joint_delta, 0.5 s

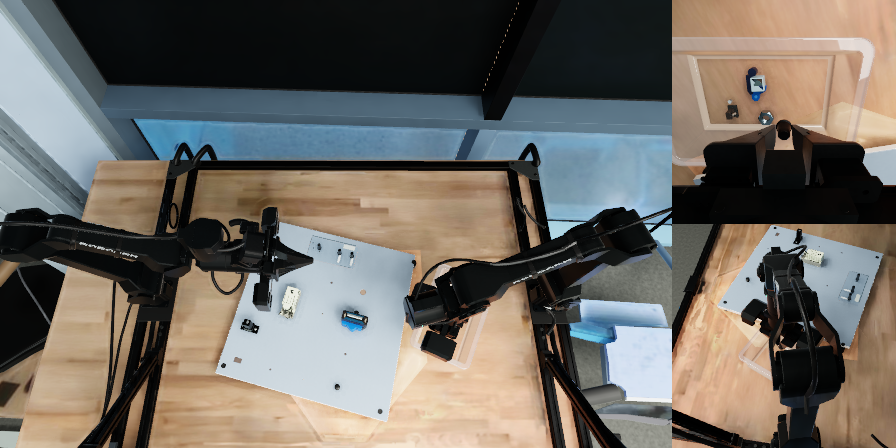R joints 16 91 60 -59 1 39, 251 72 75, -1 -1 -100, 40 92 -1, 15. Camera 470 309 1046, 2 -43 -90, -100 -2 -1

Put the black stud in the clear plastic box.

R522523433592494521485
